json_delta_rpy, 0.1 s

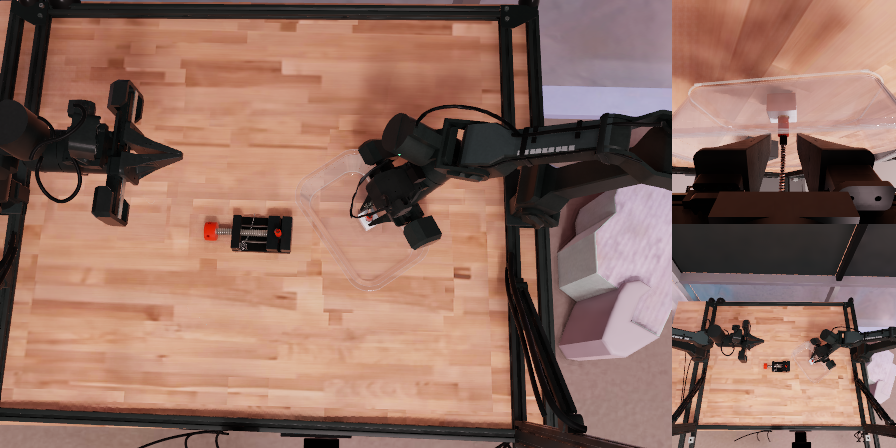R 271 23 48, 61 33 -72, -48 88 0, 25. Camera 319 288 1104, 1 -23 -97, -100 -3 0

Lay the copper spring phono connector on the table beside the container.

{"arm": {"grip": 0.26}}
